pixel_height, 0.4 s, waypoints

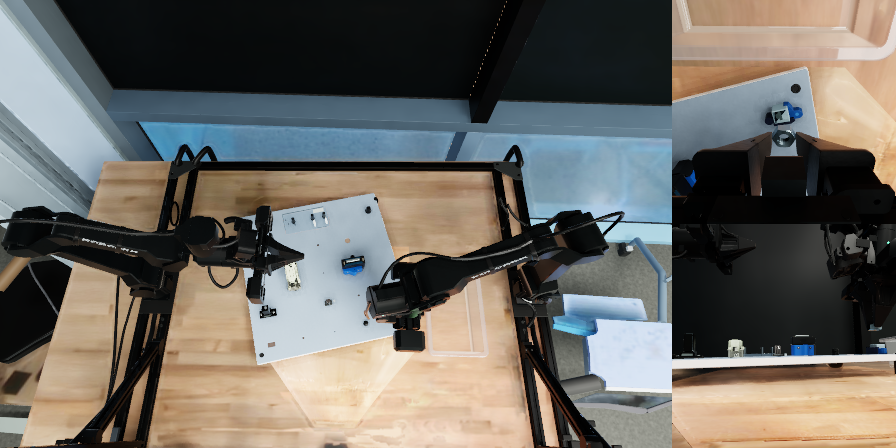R 133 967 234, -14 99 1, -2 0 -100, 21. Camera 1053, -1 90 43, 100 1 0

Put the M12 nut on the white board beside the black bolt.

R378319056500500500479
